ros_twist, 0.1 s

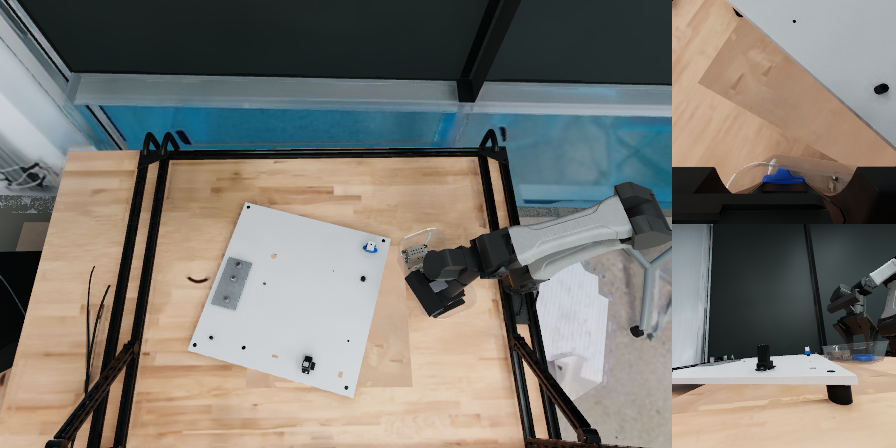R 203 46 38, 40 24 -88, 48 -88 -2, 45. Camera 447 301 1057, -1 -40 -92, -100 1 1

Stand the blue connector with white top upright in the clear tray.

twist: {linear: {x: 0.000, y: 0.000, z: 0.000}, angular: {x: 0.00, y: 0.00, z: 0.00}}
gripper: {position: 0.036}
